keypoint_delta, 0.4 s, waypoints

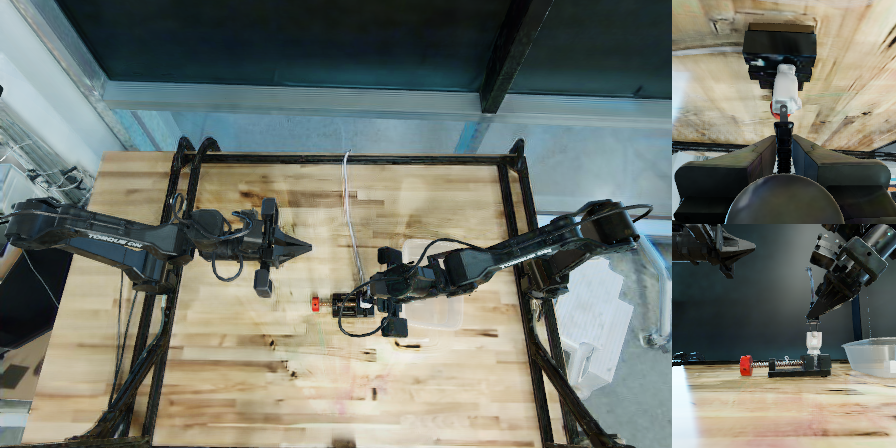R 66 931 245, -69 72 3, 1 5 -100, 12. Camera 1040, 0 91 41, 100 0 0

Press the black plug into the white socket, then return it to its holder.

R500504500500501488500499512
